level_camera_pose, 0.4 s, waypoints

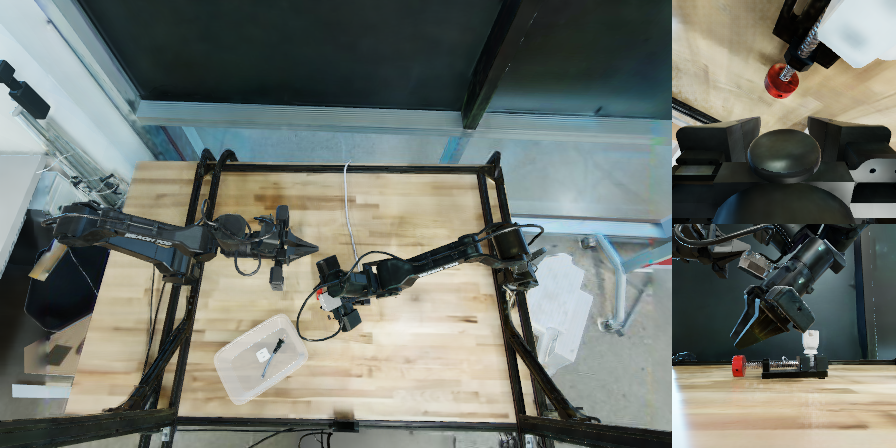R -43 966 229, -68 73 1, 36 35 -86, 48. Camera 1030, 0 91 42, 100 0 0
R489741307432573501536535414048

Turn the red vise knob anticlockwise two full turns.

R490744310433574502536535413049
